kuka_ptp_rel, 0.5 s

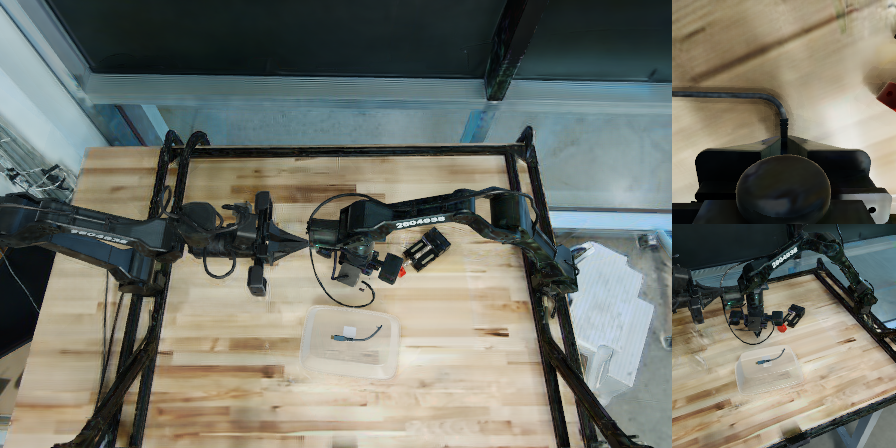R joints -5 129 101 -61 -1 -72, 433 -37 24, 2 3 -100, -92 39 -1, 6. Camera 466 324 1030, 2 -43 -90, -100 0 -2

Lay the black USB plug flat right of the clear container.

PTP_REL {A1 -0.28, A2 0.22, A3 -0.13, A4 0.13, A5 -0.28, A6 0.07}
GRIP(30.0)
